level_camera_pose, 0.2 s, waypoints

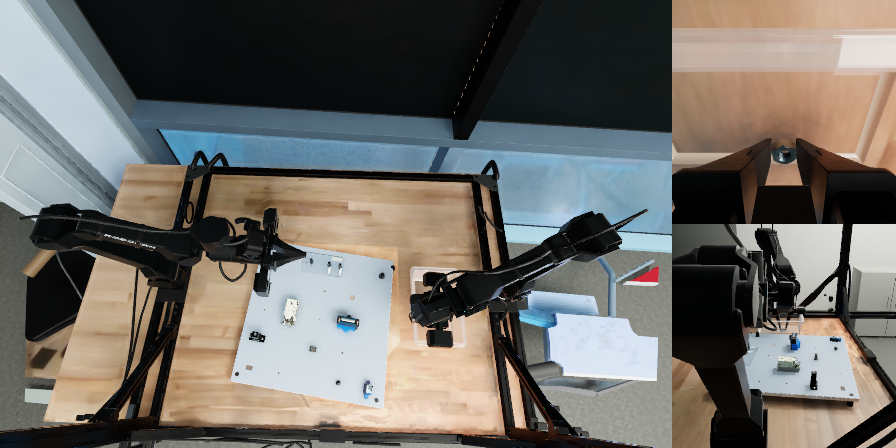R 262 1006 206, -20 98 1, -4 0 -100, 18. Camera 1026, 2 90 43, 100 -2 0
R566752301480598501496500400018

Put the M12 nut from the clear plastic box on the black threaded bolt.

R566741302480598501496501400000
